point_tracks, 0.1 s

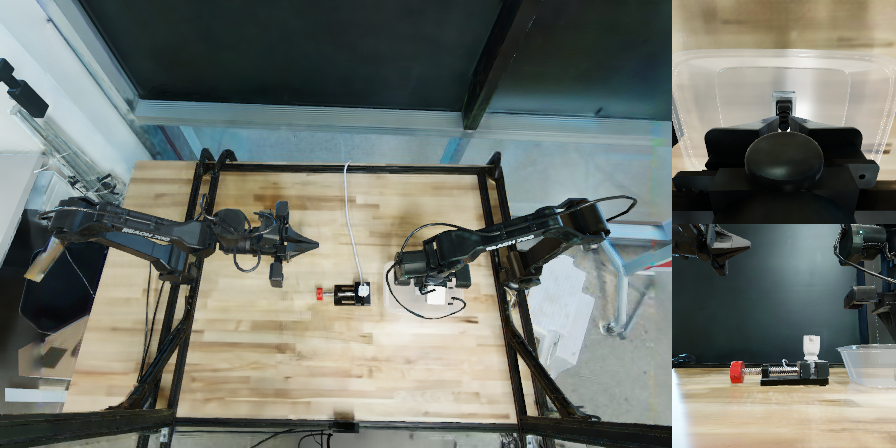R 237 155 996, -1 43 90, 100 4 -1, 10. Camera 1041, 0 -42 -91
0: (436.4, 267.7, 0.888)
1: (419.2, 282.1, 0.996)
2: (430.6, 282.6, 0.996)

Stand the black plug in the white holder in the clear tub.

0: (436.0, 268.1, 0.891)
1: (420.9, 282.6, 1.000)
2: (428.4, 282.9, 0.999)
